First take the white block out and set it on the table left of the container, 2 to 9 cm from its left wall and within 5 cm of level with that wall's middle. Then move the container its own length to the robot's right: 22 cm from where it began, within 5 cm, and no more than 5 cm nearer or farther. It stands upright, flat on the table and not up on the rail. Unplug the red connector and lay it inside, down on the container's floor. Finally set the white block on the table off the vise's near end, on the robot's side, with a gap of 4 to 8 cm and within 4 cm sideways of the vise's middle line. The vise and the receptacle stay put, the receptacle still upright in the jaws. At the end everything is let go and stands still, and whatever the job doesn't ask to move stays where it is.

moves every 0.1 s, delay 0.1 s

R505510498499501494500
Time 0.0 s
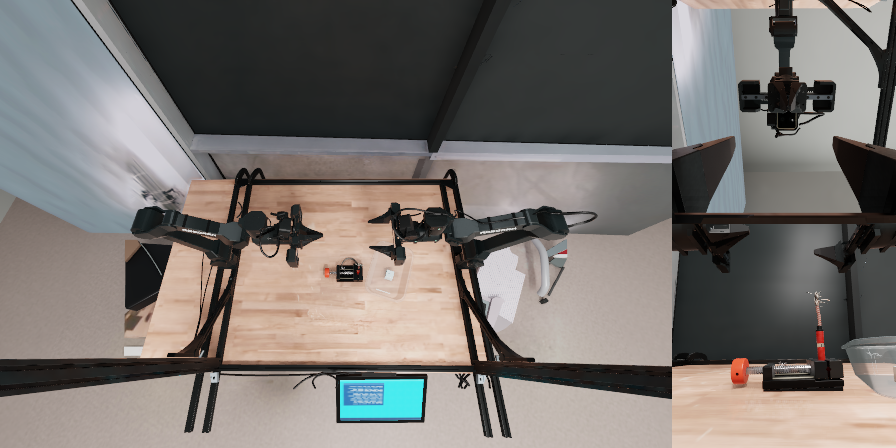C564 R523691333400508499501499400079

R511520495498503488500
R514526493497504484494
R514526494497504484494
R514525494497504484494
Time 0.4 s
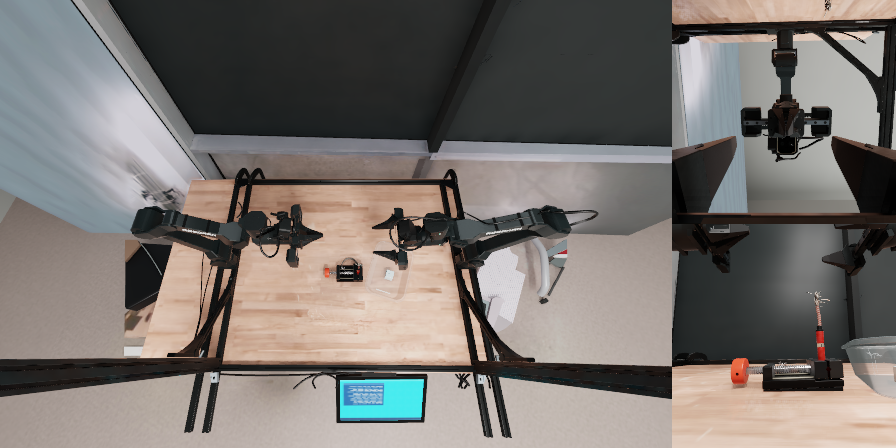C564 R527698331403524502497497400076

R514526494498504484500
R514526494498504484500
R514526494498504484500
R515525494497504485494
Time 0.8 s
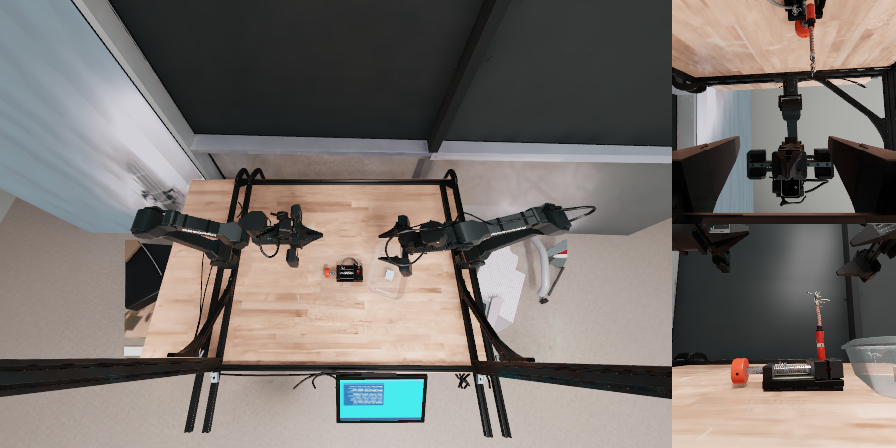C564 R533708329411545506491496400072

R515527494497504484494
R514526493497504484494
R514526494498504484500
R515526494498504484500
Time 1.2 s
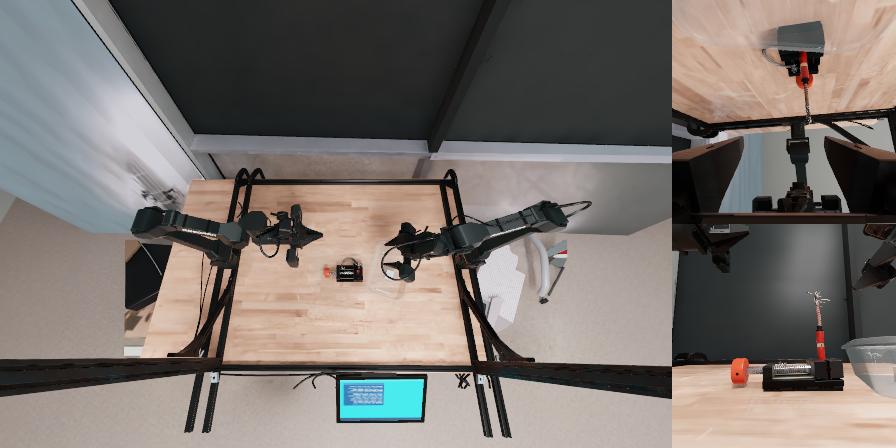C564 R539719326423563509485495401065

R515526494497504484500
R515526493497504484495
R515526493498504484494
R509516495499502490500
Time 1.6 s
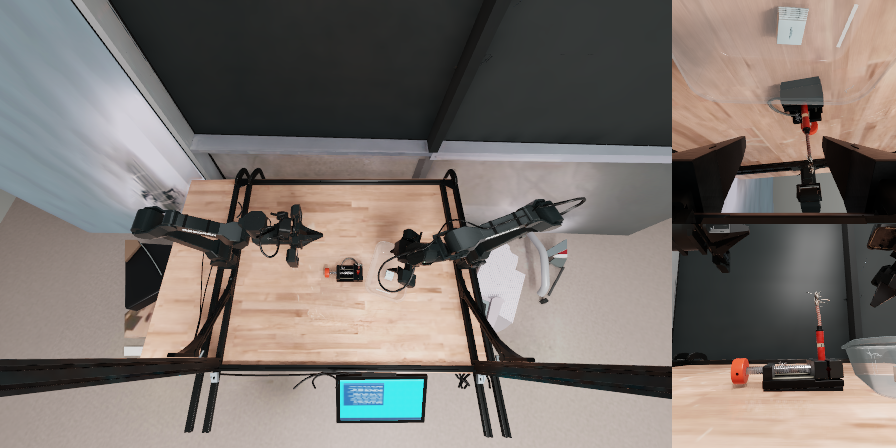C564 R545729324439579511478496403061

R508514497499502491500
R509515497498503491500
R510516496498503490500
R506510497499502494500
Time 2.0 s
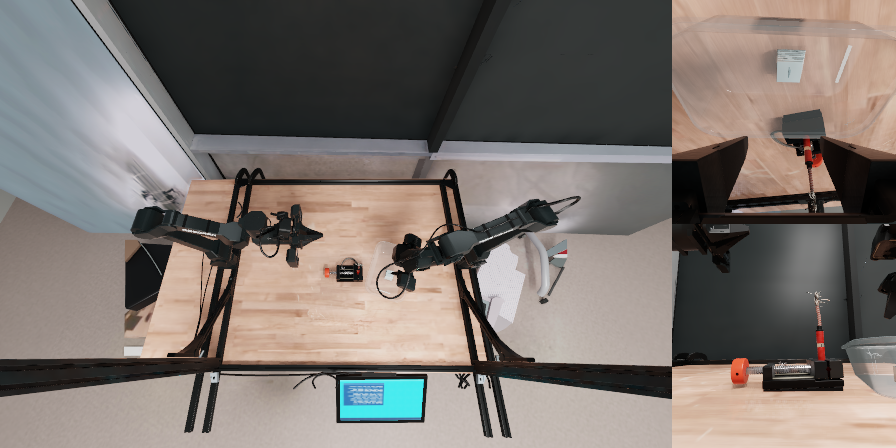C564 R549735322451586511474497404058

R504507498499501495495
R504508498499501495495
R505508498499501495500
R504507499500501496500
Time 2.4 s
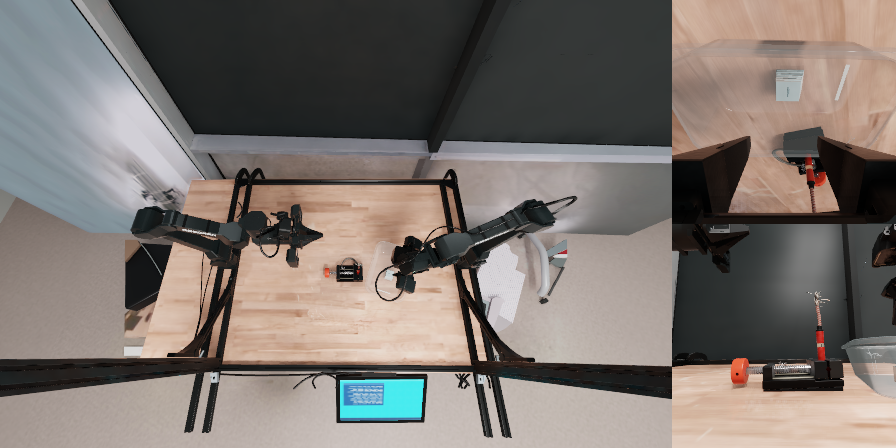C564 R551738321457590511472498404054

R503506499500501497500
R504506499499501496500
R504506499499501496500
R503505498499501497500
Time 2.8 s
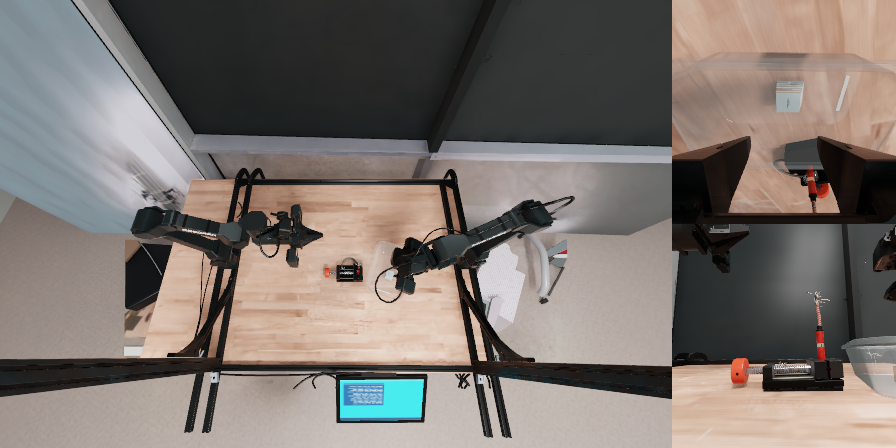C564 R552740321462592511471499404054

R502503499
hold
hold
hold
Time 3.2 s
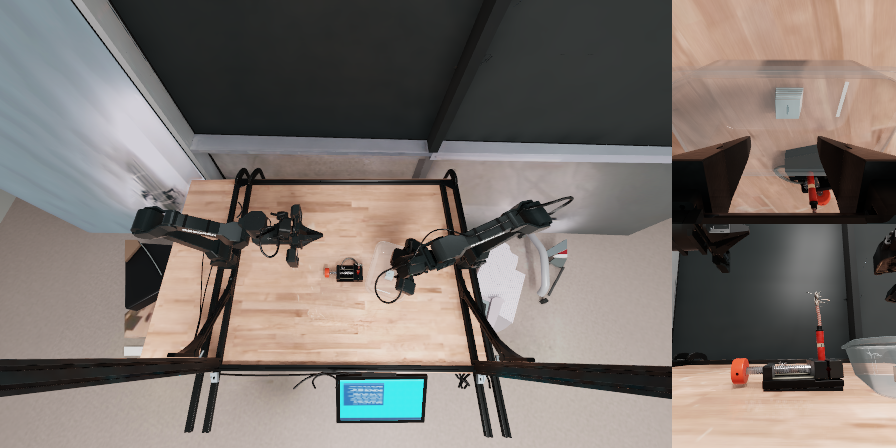C564 R553741320464593510470499405054

R495509501499499495500
R489518501498499491500
R488524501498500491500
R489525500498500494500
R494525500499500497500
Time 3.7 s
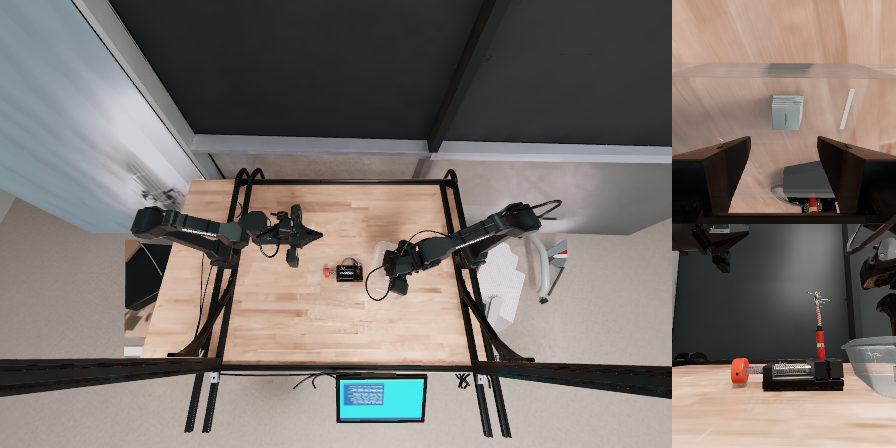C564 R550748321473596508470500405054

R498525500
R500521500500500499493
R500517501500500499493
R500509501500500500460
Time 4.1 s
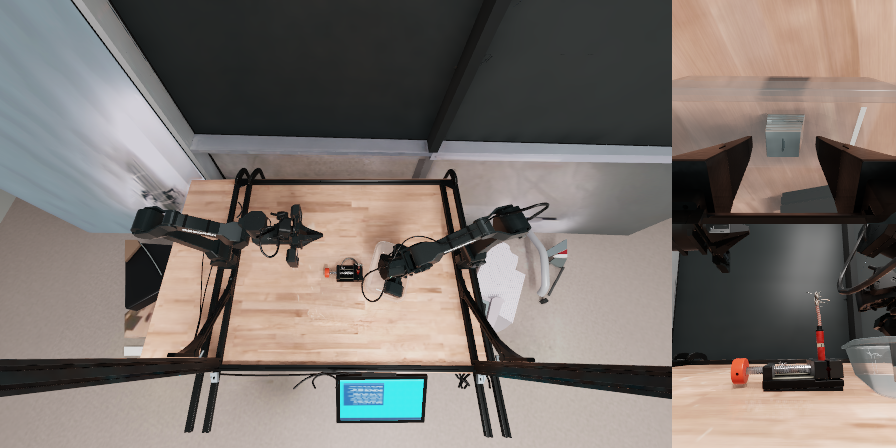C564 R548757321475597507470500405049

R500503500500500500460
R500500500500500500465
R500500500500500500471
R501501500500500500471
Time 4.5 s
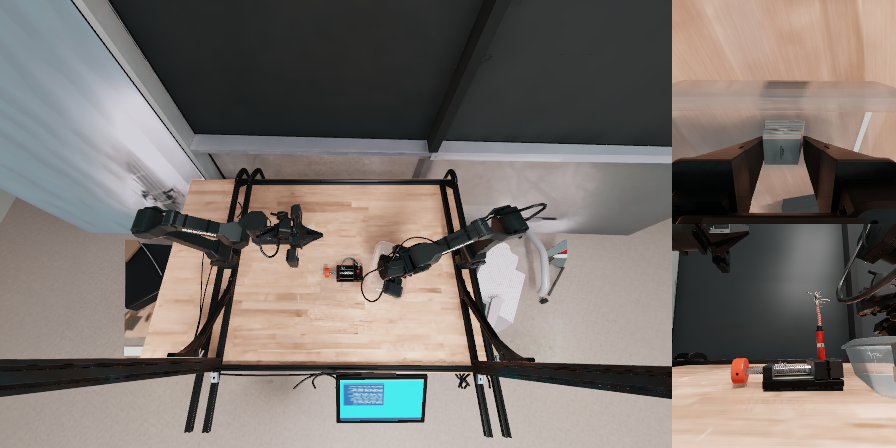C564 R548758321475597507470500405029

R501501500500500500471
R500489497
R499478494
R495468482
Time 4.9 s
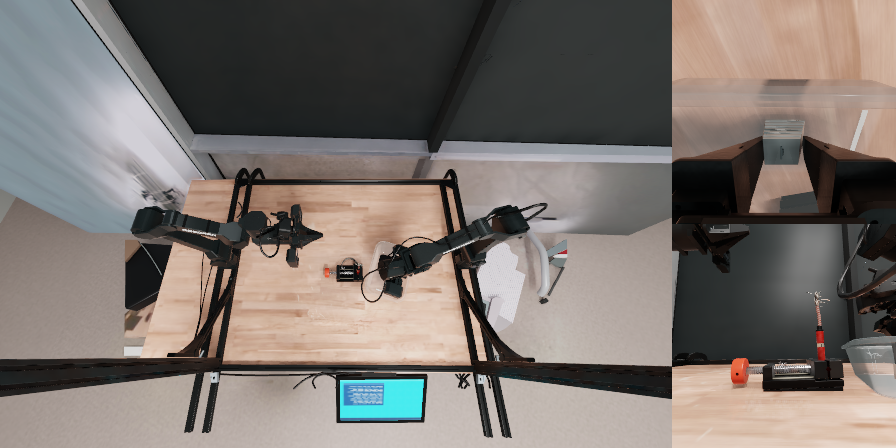C564 R548756320475597507471500404029

R493465473
R493465469
R493467471
R496481483
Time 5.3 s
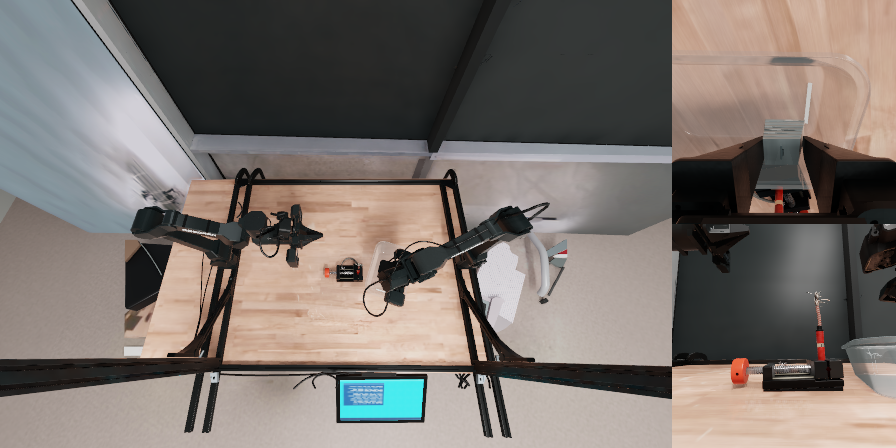C564 R546743310475597507471500404029

R499494495
hold
hold
hold
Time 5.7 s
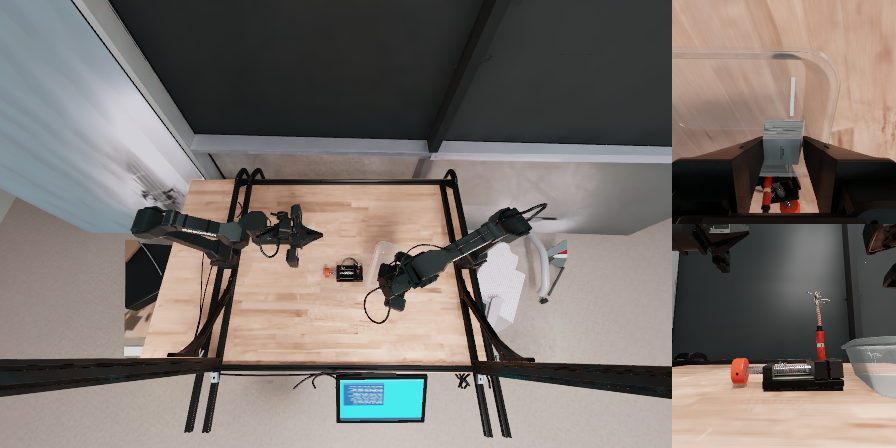C564 R545740307475597508470500405029

hold
R498500494500492500490
R497500488500484500490
R496500484500480500490
R495500484500479500490
R495500484500479500490
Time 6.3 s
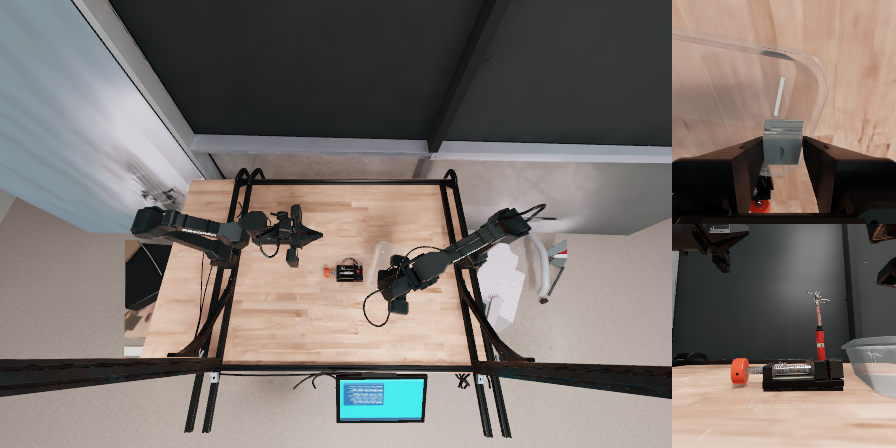C564 R544740302474597502491500400029

R496500484500479500490
R496500484500480501490
R496500484500479501490
R496499483500479500490
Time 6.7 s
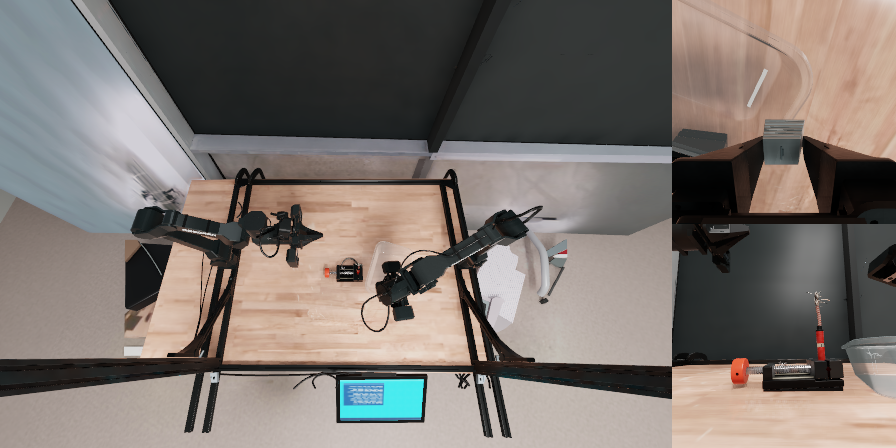C564 R542740296474597495519500402029

R496499484501479500490
R496500484500479500490
R496501484500480500490
R496500484500479500490
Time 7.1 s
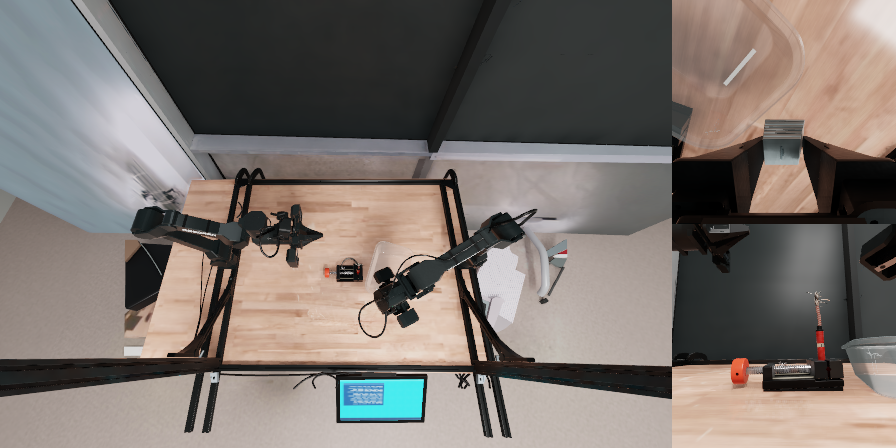C564 R541740290477597487547500412029

R497500484500479501490
R497503483501479500490
R496506484501480500490
R496514486500481500490
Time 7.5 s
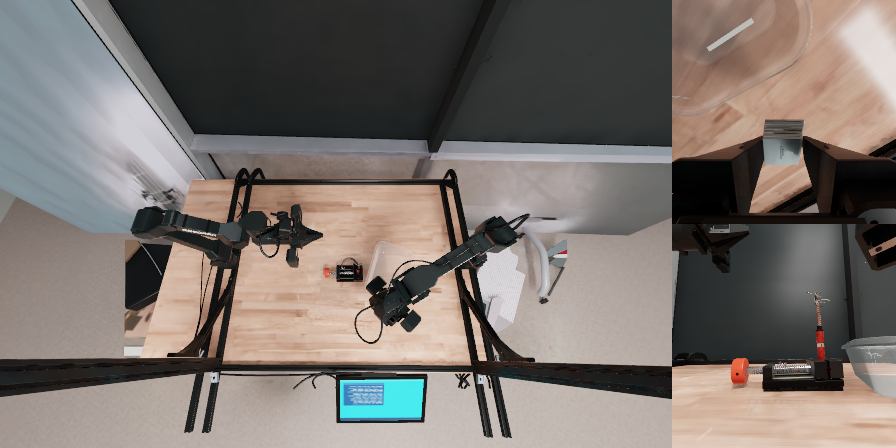C564 R539741283482597482570500429029

R497520486500482500490
R498524491500488500490
R499523495500494500490
R499519497500497500490
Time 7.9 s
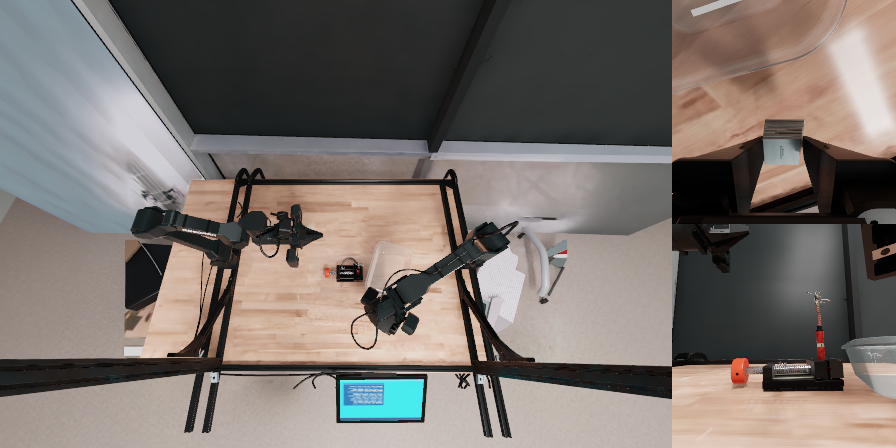C564 R539749278486597478583499445029

R499510499
R500509500
R500510500
R501510499
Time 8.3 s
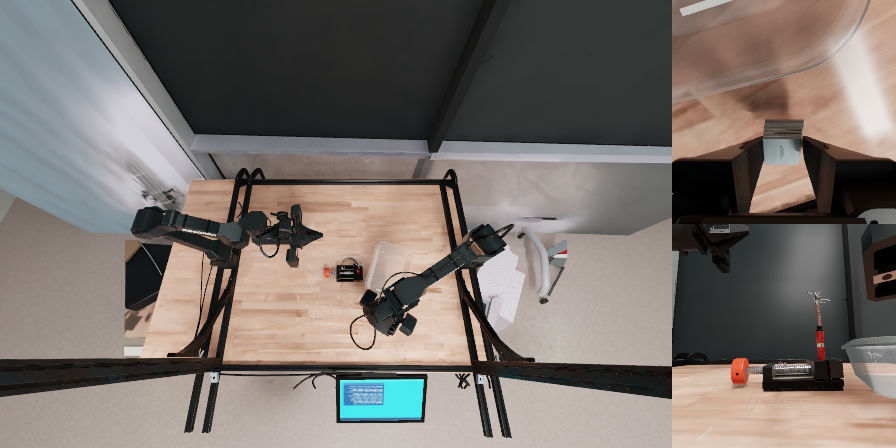C564 R538754278486597478584500446029

R500507500
R500507499
R500507500
R500506500
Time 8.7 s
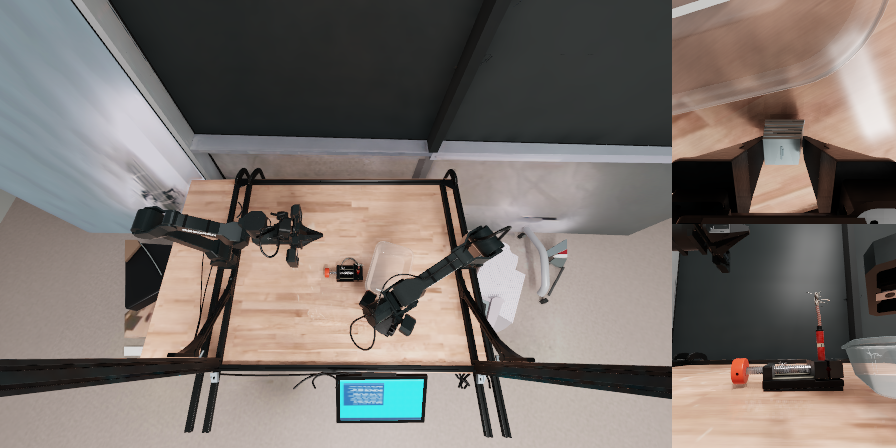C564 R538757278486597478584500446029

R500506500
R501504500500500500519
R501502500500500500519
R500501500500500500516
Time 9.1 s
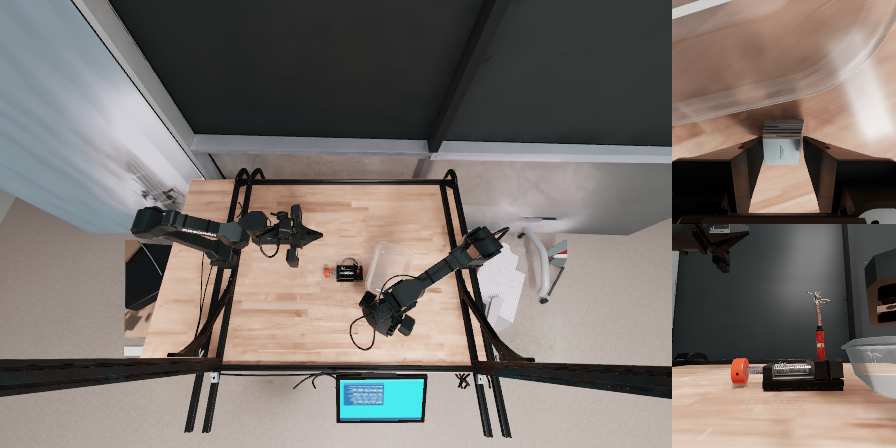C564 R538759278486597478584500446037

hold
hold
hold
R501485501
R502470502
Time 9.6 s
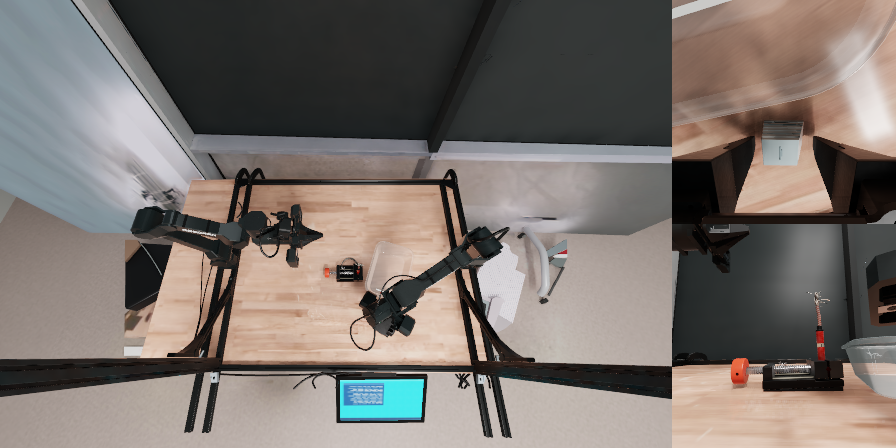C564 R539758278486597478584500446046

R506458508
R511455514
R514466519503498502500
R517480521505497503500
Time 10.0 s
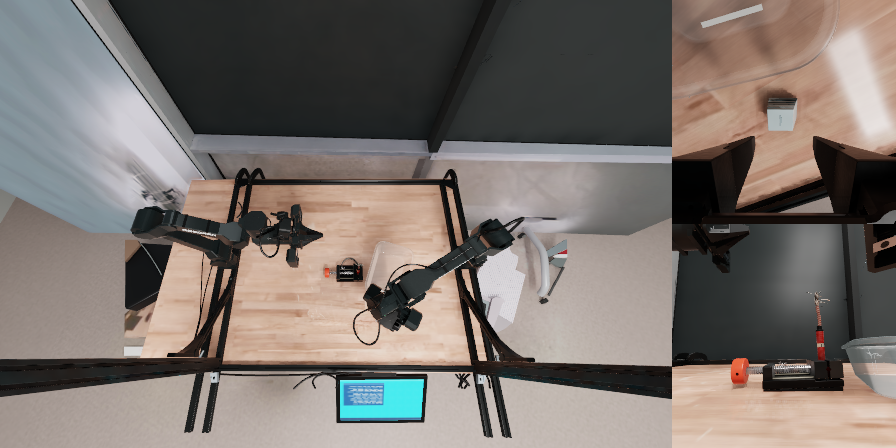C564 R541743282486597478584500446046

R519492522507496503500
R520498524508496503500
R520501525508496504500
R520502525508496504500
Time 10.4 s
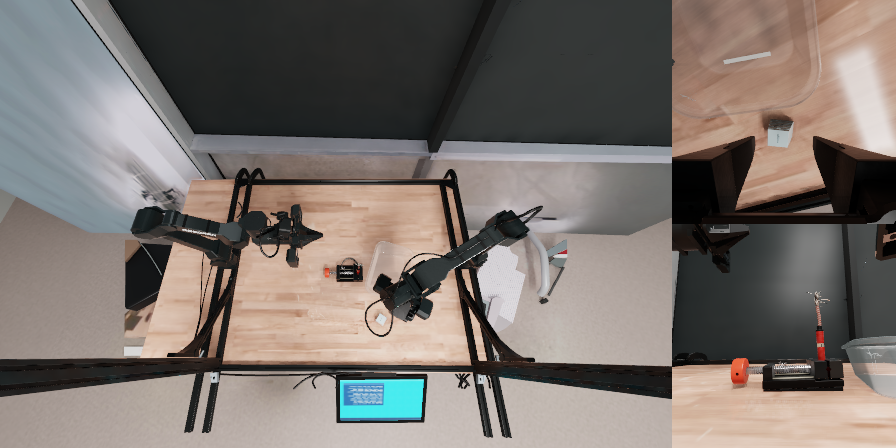C564 R549739291483598486587509452046

R519501524508496504500
R519501524508496504500
R519501525508496504495
R520501525508496504495
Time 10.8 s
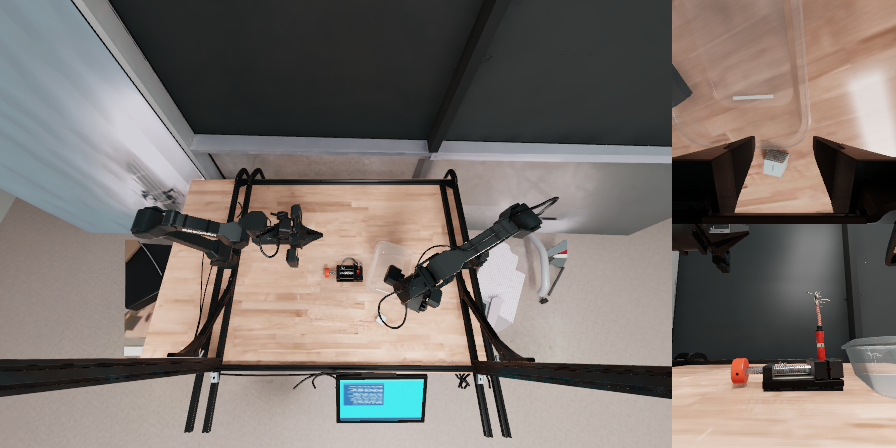C564 R556739300477597495589519459046

R512500514505497502500
R510500512505497502500
R511500514505497502500
R512501515505498502500
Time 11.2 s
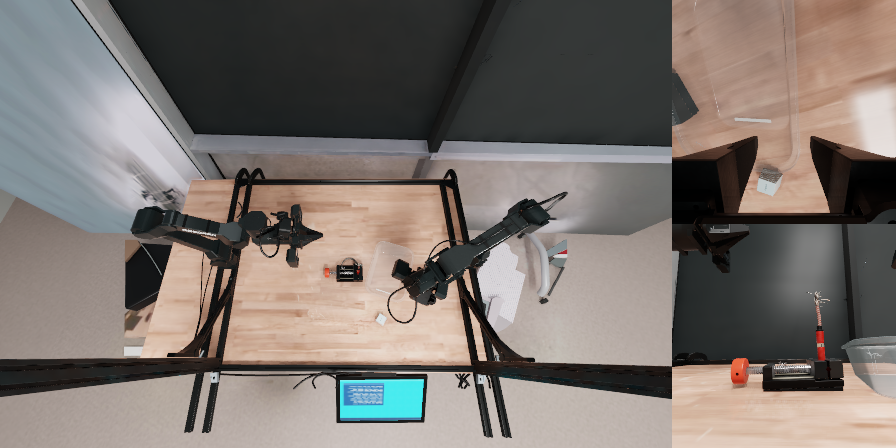C564 R562739307474596502590525464042

R507501509503499501500
R506501507502499501500
R506500508502498502500
R506500508503498502500
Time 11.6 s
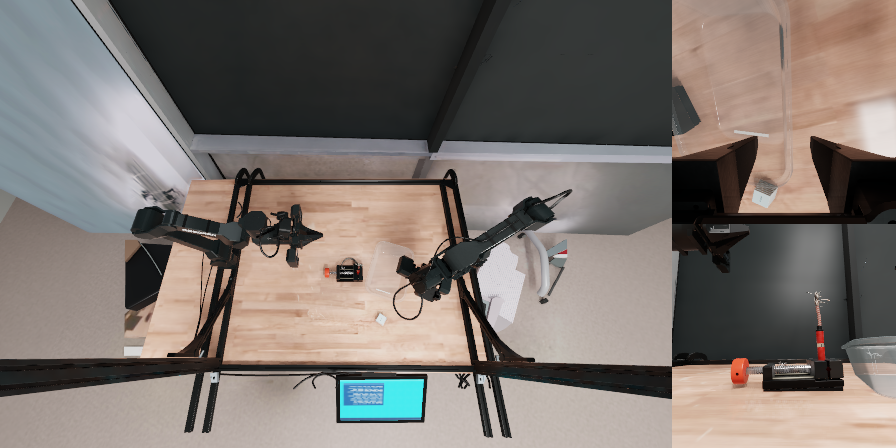C564 R565739311471596505590529468042

R505500506
R504500505502499500500
R504500505
R504501505502499501500
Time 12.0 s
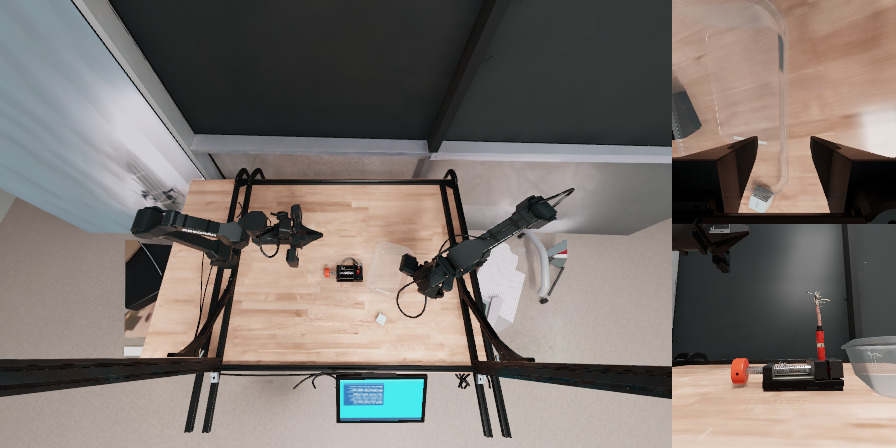C564 R567739313470595507590531470042

R505500505
R503500504
hold
hold
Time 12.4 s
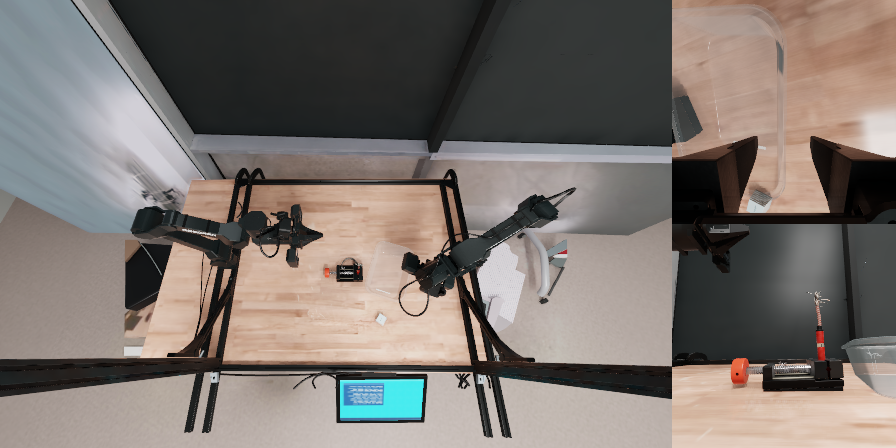C564 R568739315469595509590532471042

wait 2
R498509501501500500495
R494517501500501500495
R492522502500501500492
R493521502500500500494
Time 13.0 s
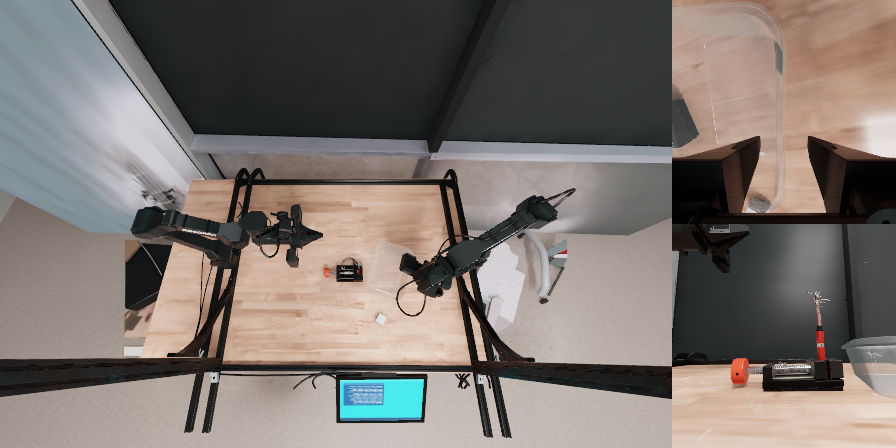C564 R567744315469595509590533471037

R496514501
R496511500500500500493
R496511501500500500493
R497510501
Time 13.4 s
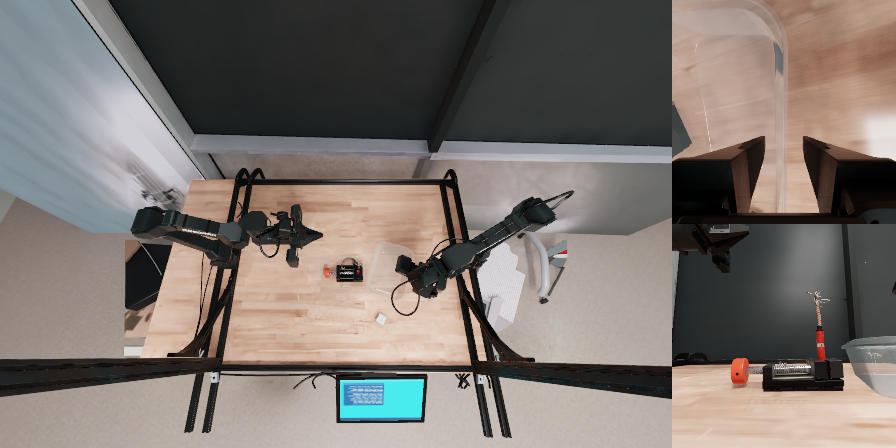C564 R565749316468594509590533471028

R499505500500500500473
R500501500500500500474
R500500500500500500486
R500500500500501500493
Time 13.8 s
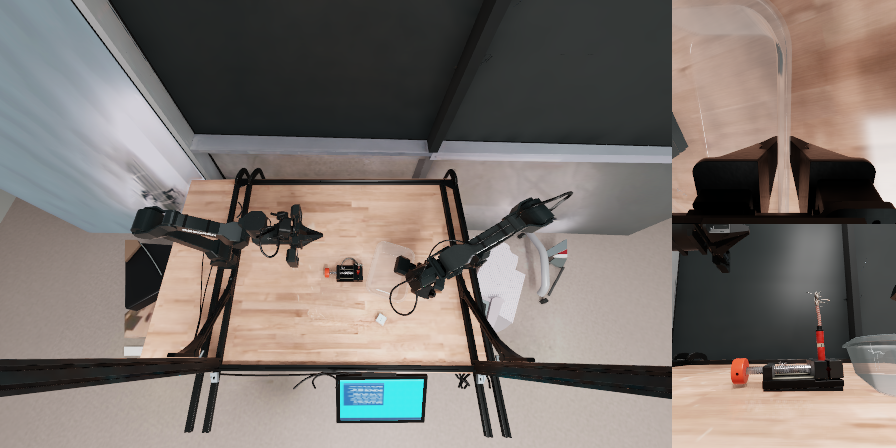C564 R564751316468594509590533472007

R500501500500500500493
R500500500500500500493
R501491500
R500482500
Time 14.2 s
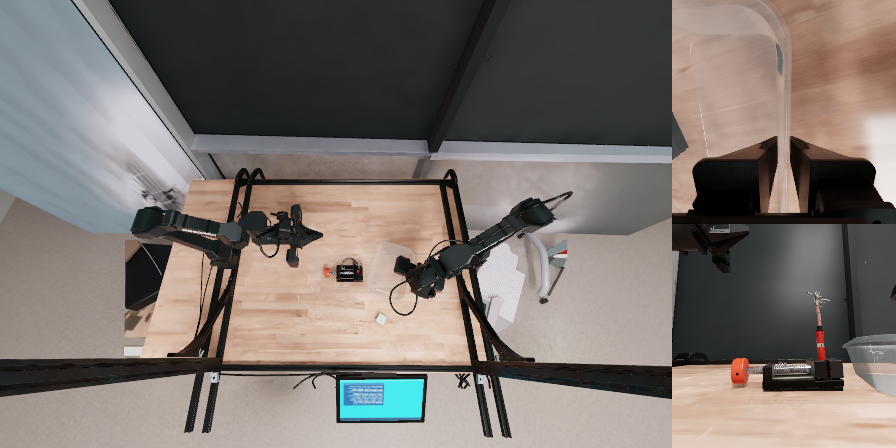C564 R564751316468594509590533471007

R499486500
R499495500
hold
hold
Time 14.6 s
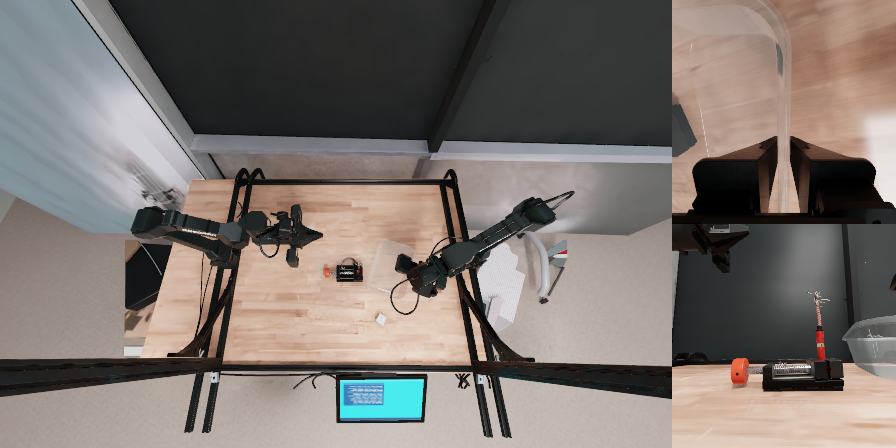C564 R564747316469594509590533471007

R502500510
R504500522
R506500529
R506500529
R506500530501500500493
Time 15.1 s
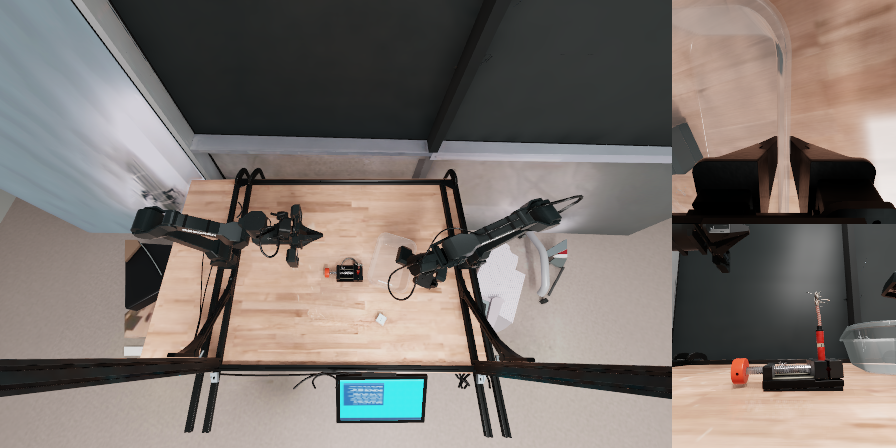C564 R566747324468594509590533471007

R504501530
R502500530
R502500530
R501500529
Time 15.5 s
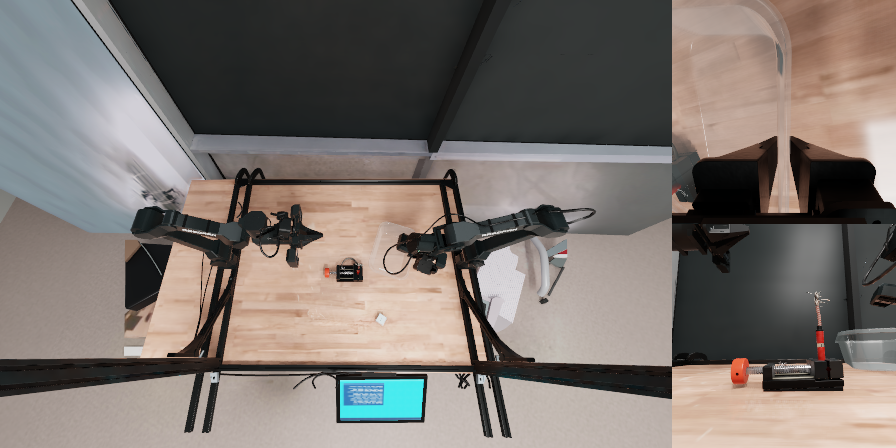C564 R567747336469595509590533471007

R500500529501500500493
R499500530
R498500530
R497500529
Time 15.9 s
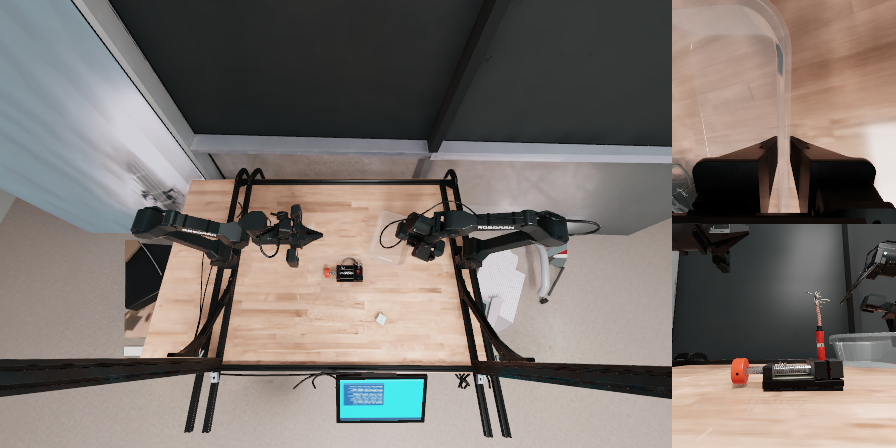C564 R567747348469594509590533470007

R497499529
R497499530
R497500530501500500493
R498500518
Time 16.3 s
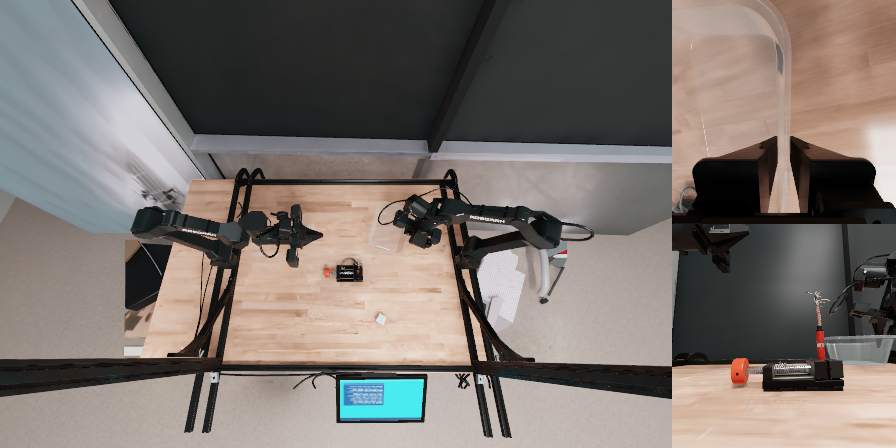C564 R566747359468594509590533470007

R498500515
R498500516
R499500518
R499500511
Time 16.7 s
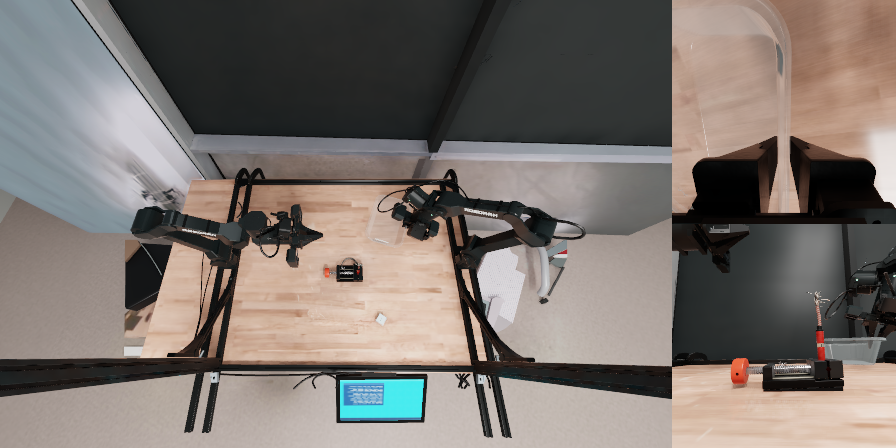C564 R565747366468594510590533471007

R499503507
R499506505
R500507505
R500506504
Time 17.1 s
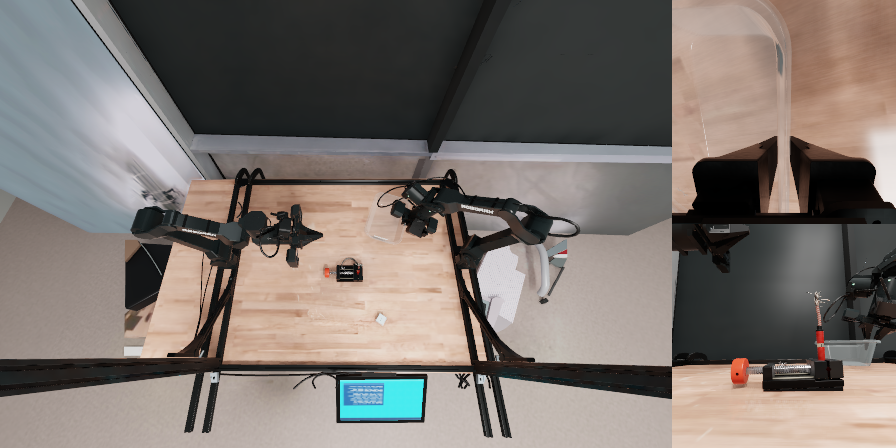C564 R565748369468594510590533471007

R499505504
R499506504
R500505503
R500503502
